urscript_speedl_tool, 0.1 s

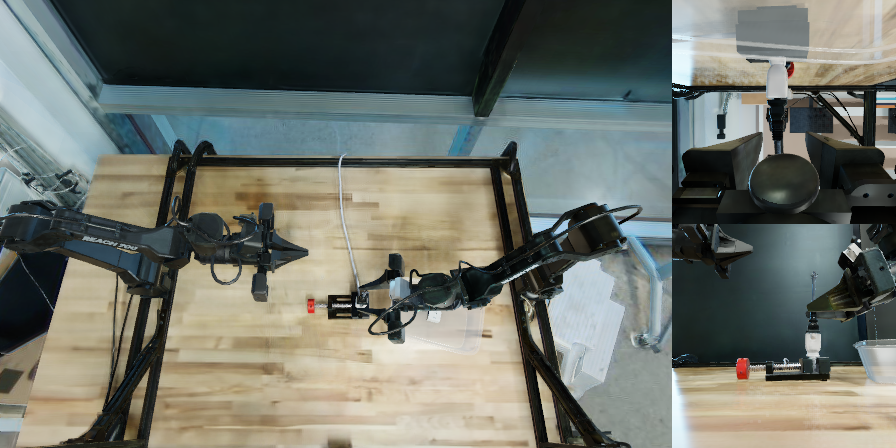R 65 922 248, -94 32 7, -7 0 -100, 44. Camera 1039, 0 91 42, 100 0 0

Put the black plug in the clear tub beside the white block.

speedl(in_tool([0.034, 0.004, 0.011, 0.00, -0.03, 0.01]), a=5)
rq_move(116)
